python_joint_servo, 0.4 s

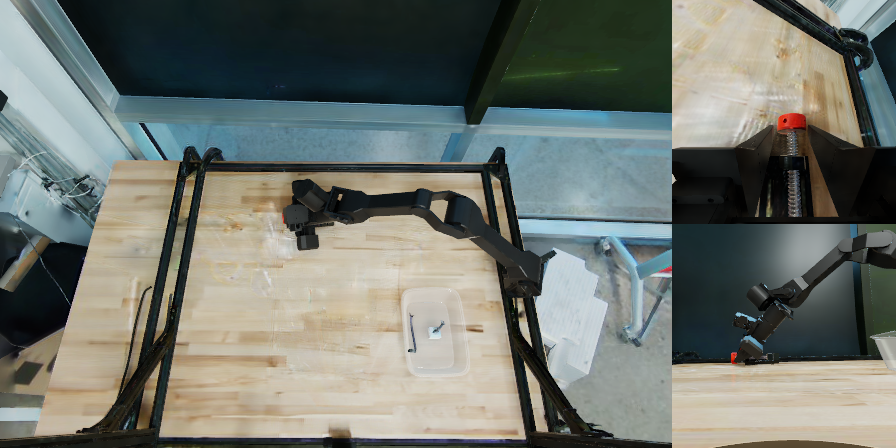R joints -17 143 107 -8 0 -32, 606 -189 27, 68 -22 -70, 10 -92 39, 40. Camera 476 306 1034, 0 -43 -90, -100 -1 0
arm.servo_j([-0.300, 2.490, 1.861, -0.144, 0.007, -0.564])
arm.gripper.move(0.040)

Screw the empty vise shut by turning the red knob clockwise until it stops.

arm.servo_j([-0.323, 2.537, 1.984, -0.263, -0.090, -0.488])
arm.gripper.move(0.042)
